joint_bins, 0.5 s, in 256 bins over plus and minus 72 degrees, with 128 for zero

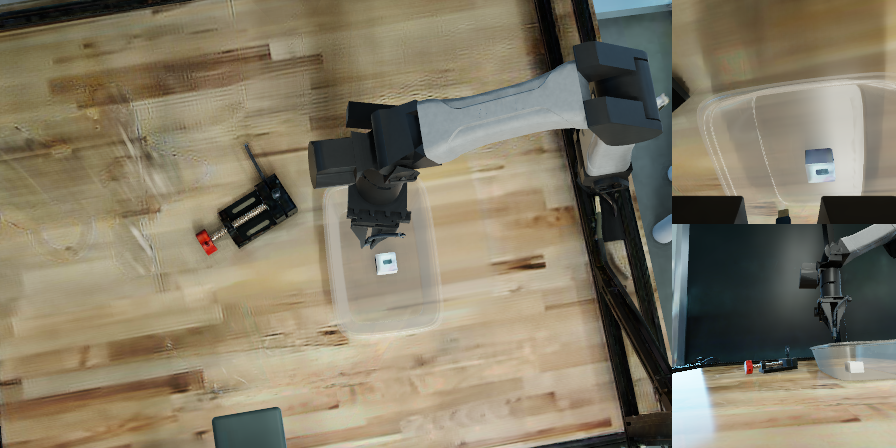R joints -2 97 73 -57 -9 101, 344 60 102, 14 15 -98, -97 22 -10, 8. Camera 428 317 1558, -3 -19 -98, -99 16 0

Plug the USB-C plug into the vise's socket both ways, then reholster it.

117 158 170 108 126 106 0
